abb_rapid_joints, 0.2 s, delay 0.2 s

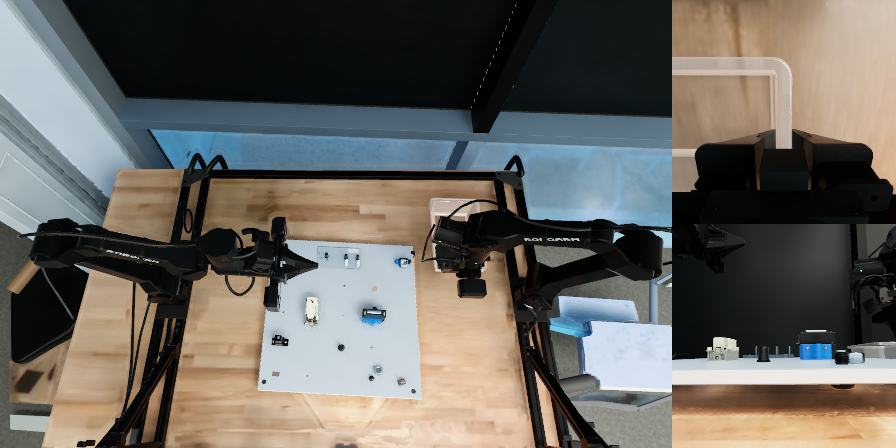R joints -19 74 42 -58 1 -18, 174 -63 61, 0 -1 -100, 2 100 -1, 13. Camera 485 293 1079, 1 -42 -91, -100 -2 0
MoveAbsJ [-19.3,73.9,41.9,-58.0,0.6,-18.4], vmax, fine, tool0;
g_MoveTo 13.0;

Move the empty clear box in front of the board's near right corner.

MoveAbsJ [-19.3,73.8,41.5,-57.8,0.6,-18.4], vmax, fine, tool0;
g_MoveTo 31.8;
